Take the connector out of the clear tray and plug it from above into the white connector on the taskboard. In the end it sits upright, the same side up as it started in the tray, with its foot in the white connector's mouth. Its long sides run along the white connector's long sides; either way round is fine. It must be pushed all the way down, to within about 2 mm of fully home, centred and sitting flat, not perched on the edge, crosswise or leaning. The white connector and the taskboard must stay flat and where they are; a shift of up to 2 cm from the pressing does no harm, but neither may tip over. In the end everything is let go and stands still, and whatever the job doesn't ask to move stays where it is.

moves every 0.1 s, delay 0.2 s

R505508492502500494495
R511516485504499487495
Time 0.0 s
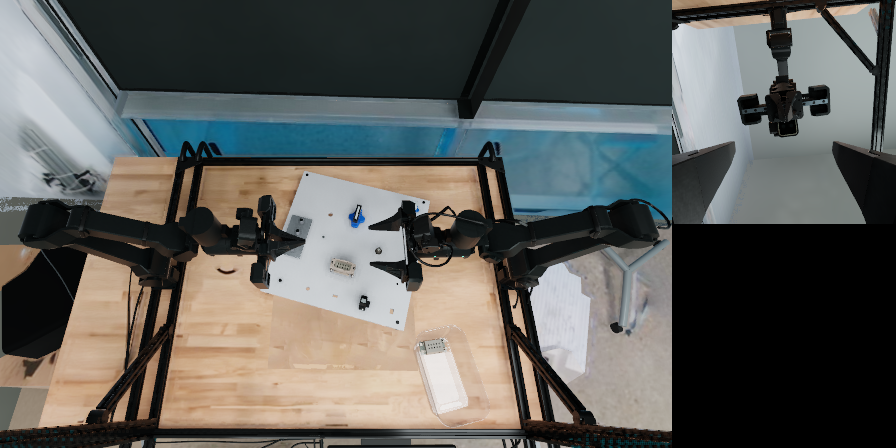C565 R518689323400506497502492400080

R515523479505499484492
R517524478505499484494
R513519483504499488500
R513518484504499488494
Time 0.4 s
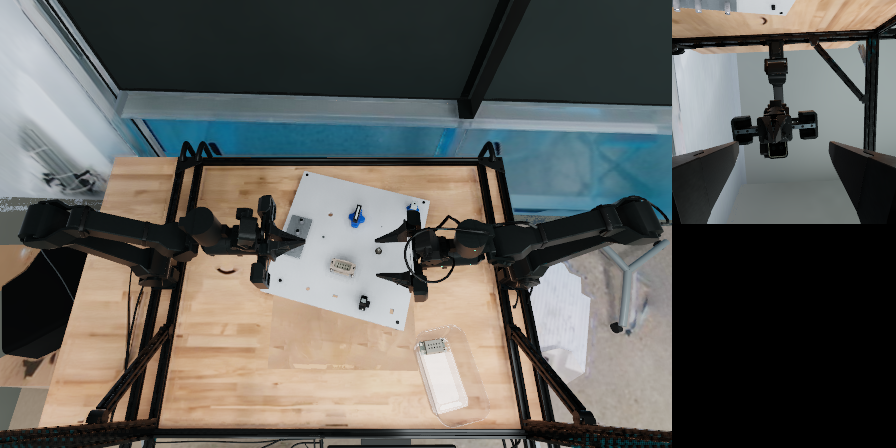C565 R523697315403525497503497400071

R515521480504499486495
R514519482503499488500
R515520483504499487494
R516523480505499485494
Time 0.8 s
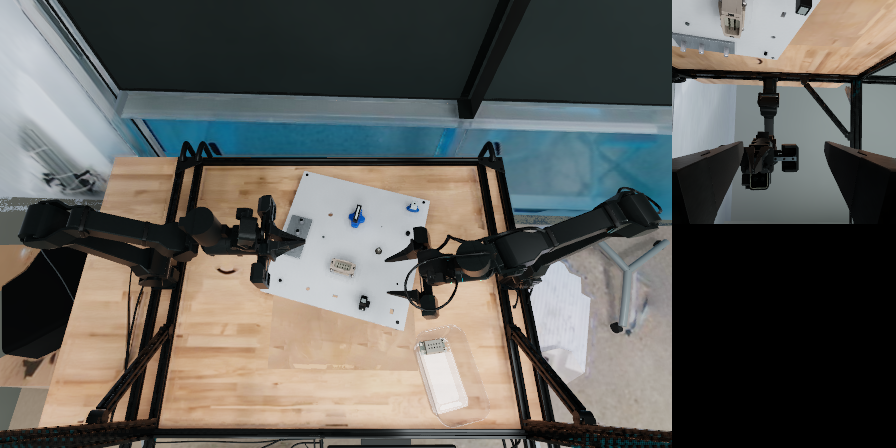C565 R529704309409542498504503400066

R512517484504499488500
R513517485504500488494
R516521482505499484494
R512515487504499489500
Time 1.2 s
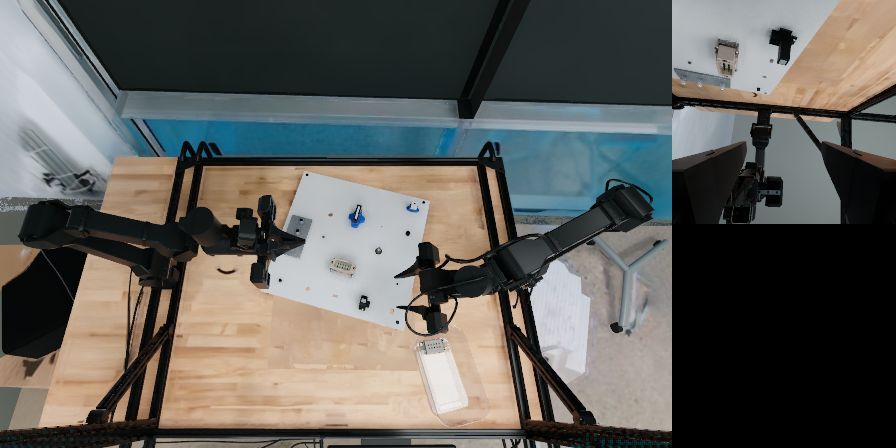C565 R534711302418557499507508401059

R511514489503500488494
R514518484505499484495
R517521481506498481492
R517520484506499482494
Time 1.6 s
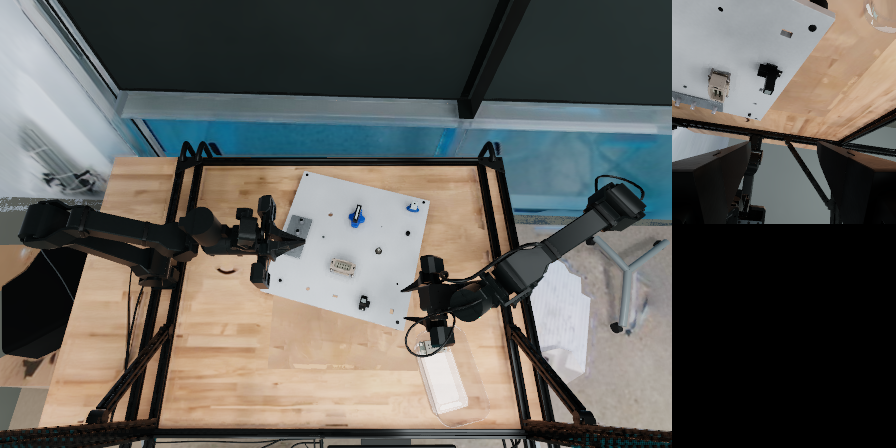C565 R540719296431573502510512401052

R510511490503499489500
R509510492503499490500
R509510492503499489500
R510511492504499488500
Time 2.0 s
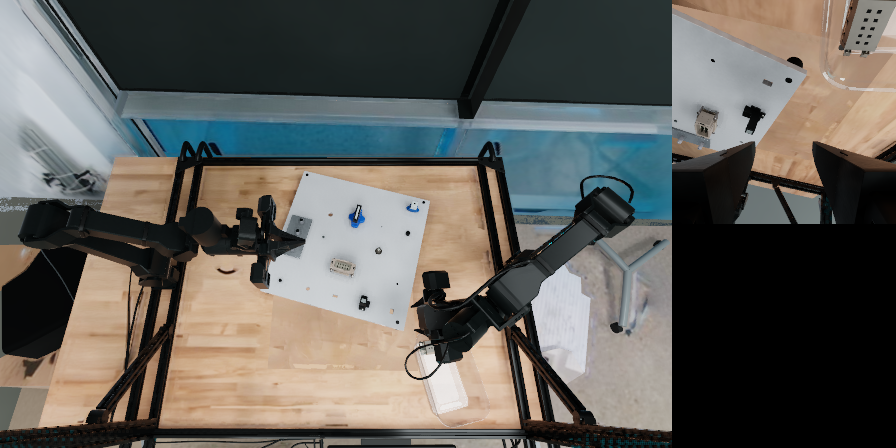C565 R545724291445584506514516402046

R506506495502500493500
R505505496502500494500
R505505496502500494500
R505505496502499494500
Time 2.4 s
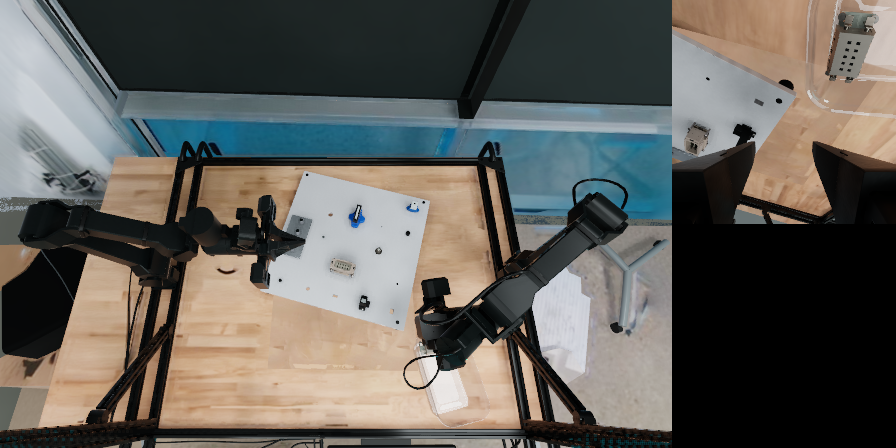C565 R548727289456589509517518403046

R505505497501499495500
R504504496501500496500
R504504496501500495500
R504504497501500495500
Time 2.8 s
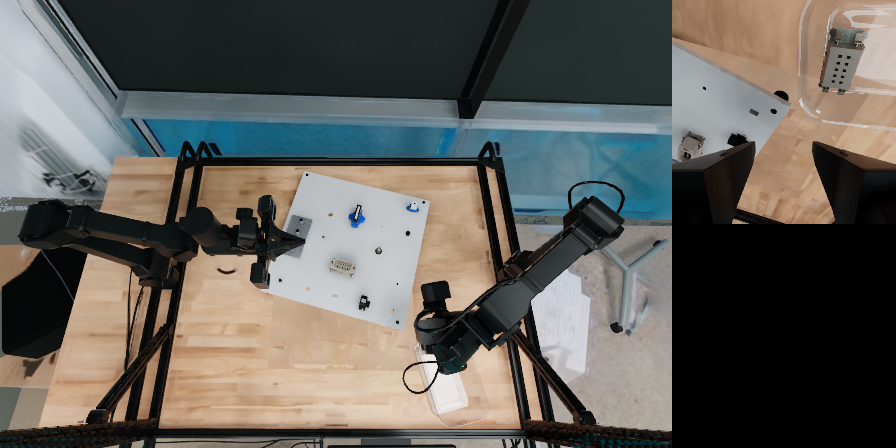C565 R550729287463592511519519404046

R503503498501500497500
R501502499
hold
hold
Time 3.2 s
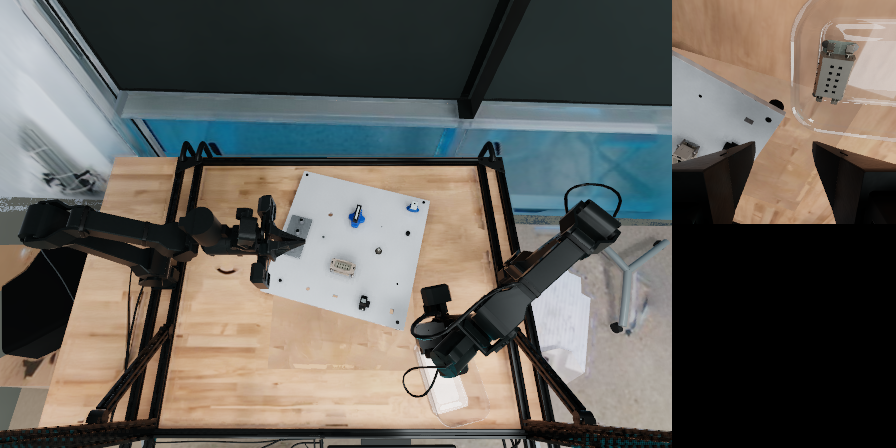C565 R551731286467594512520519404046

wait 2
R509504494
R518509488
R522516485
R521520486499500499500
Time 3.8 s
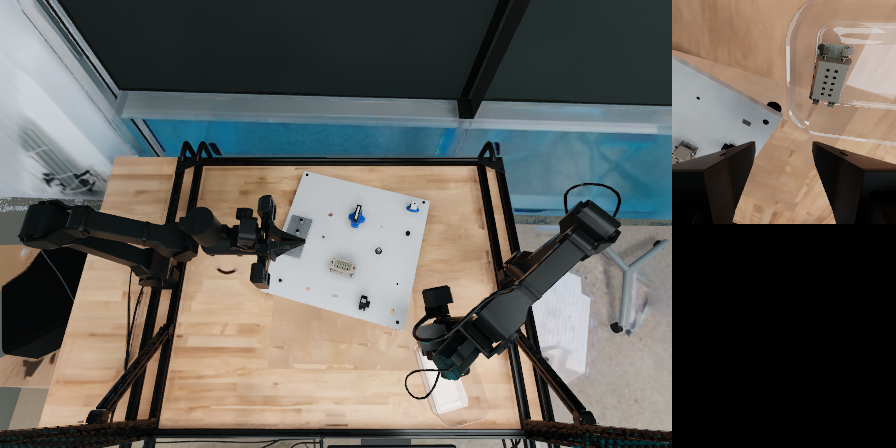C565 R554732284467594512520519404046

R513523490
R507523495
R504520498
R503512499
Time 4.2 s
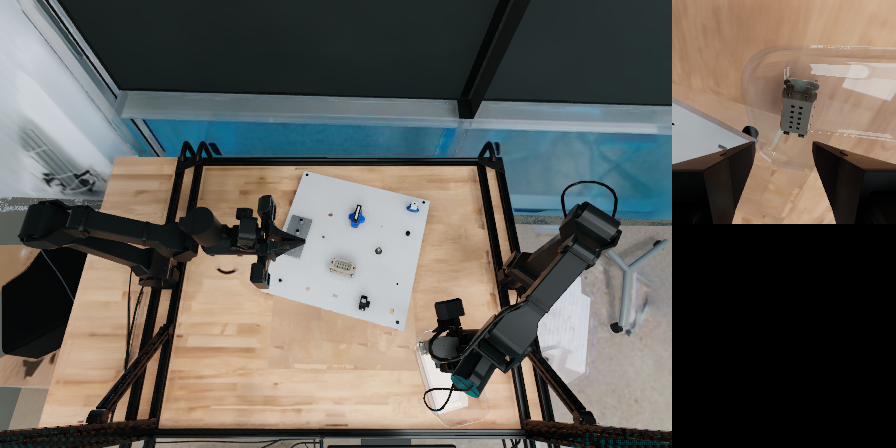C565 R560740280467594511520518404046

R501510500
R500510501
R500511501
R501509500
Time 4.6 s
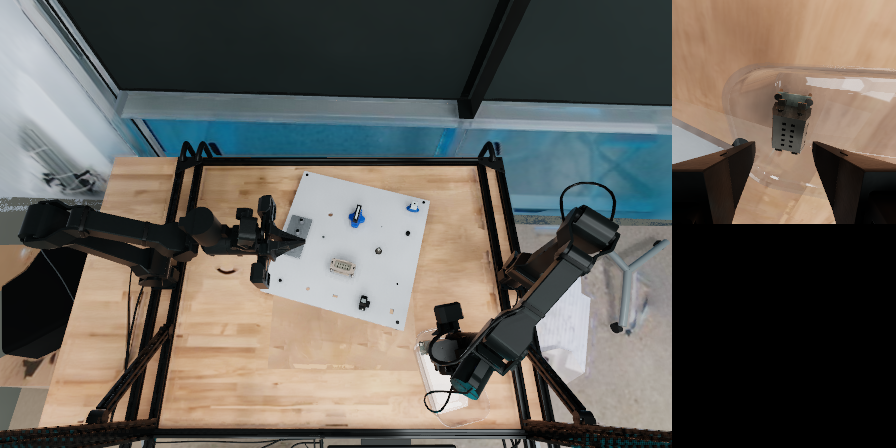C565 R561745280467594511520518404046

R501506500
R500505500
R500506501
R500507501
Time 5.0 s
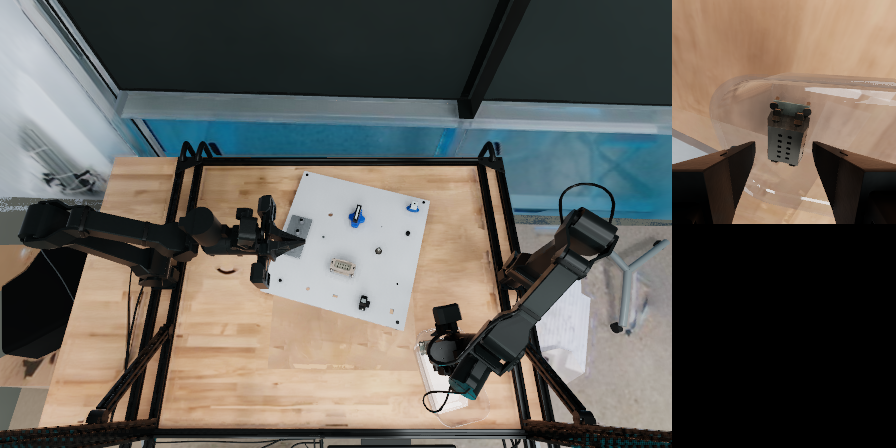C565 R561748279467594511520518404046

R500506501
R501504501
hold
hold
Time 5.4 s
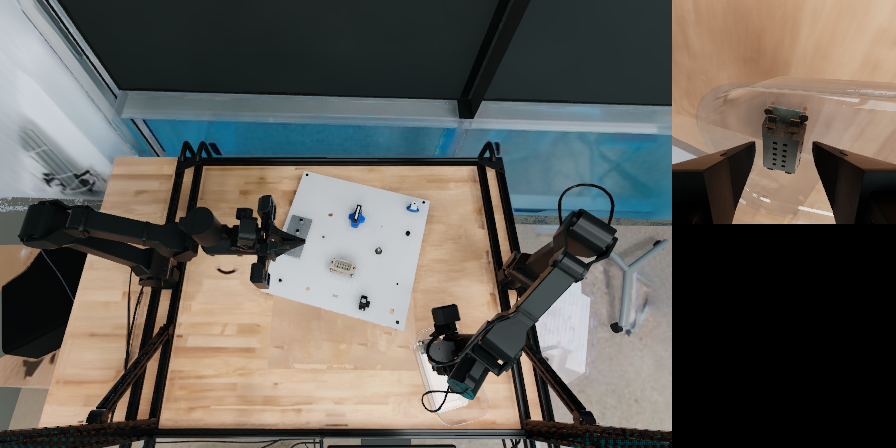C565 R561750280467594511520518404046

hold
hold
R500500501501500500460
R500500500500500500460
R500500499500500500467
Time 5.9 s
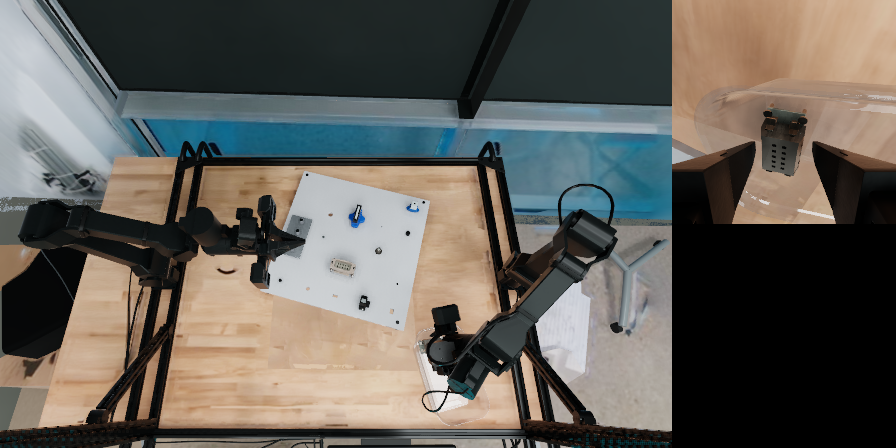C565 R561750280467594511520519404034

R500500499500500500467
R500499499500500500467
R500492499
R500485499
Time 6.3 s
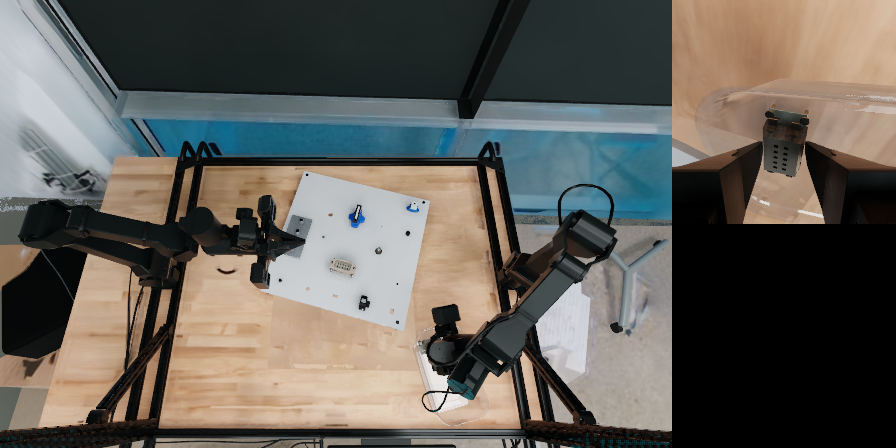C565 R561750280467594512520519404034

R500475499
R501470499
R499464501
R497462502
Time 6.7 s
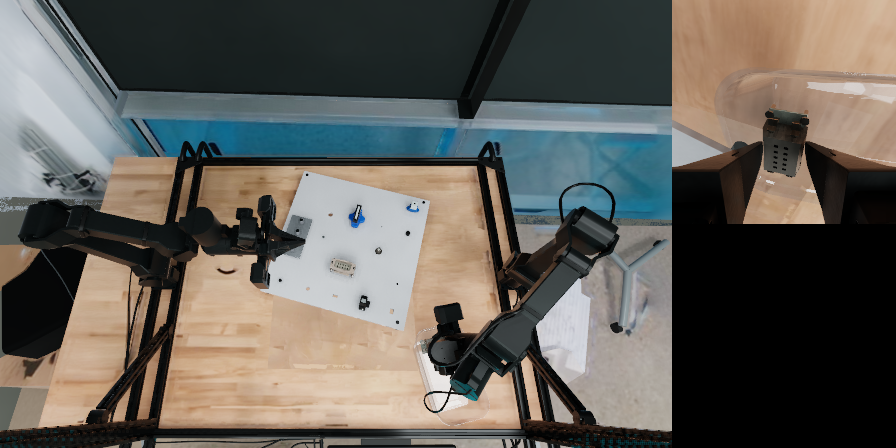C565 R561742280468594512520519404034

R488471509
R484483514
R483490515
R490493507
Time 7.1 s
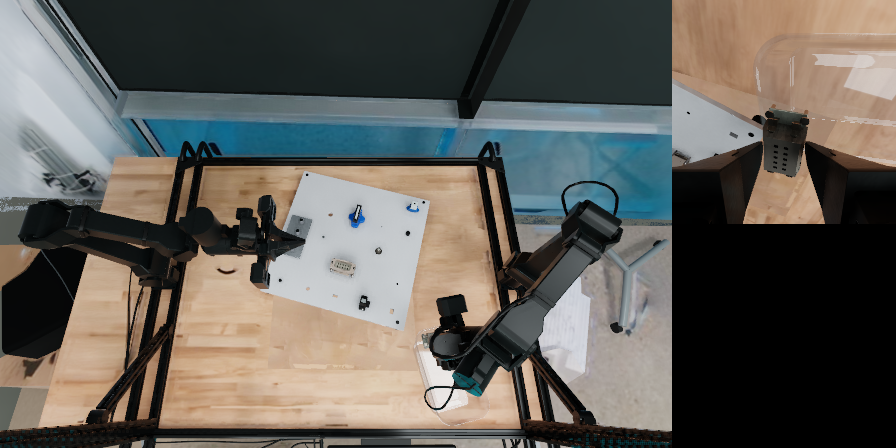C565 R557731283468594512519519404034

R492496506
R491498506
R490499508
R492498506
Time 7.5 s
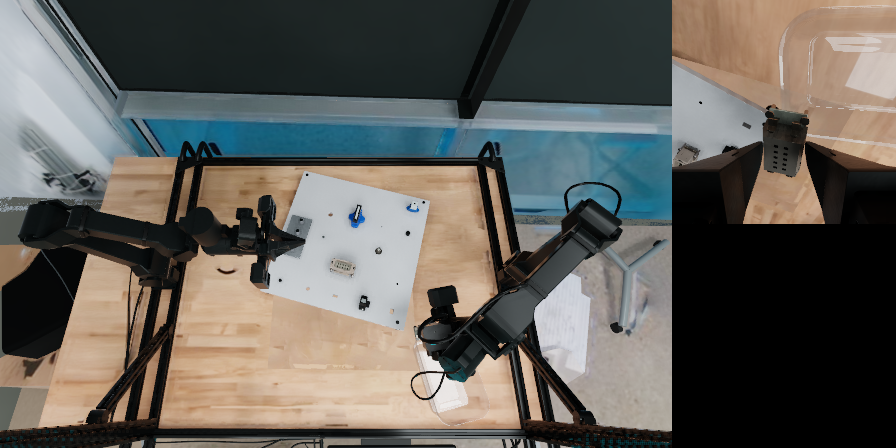C565 R553729286468594512519519404034

R494499504
R495499503
R495498503
R495498503
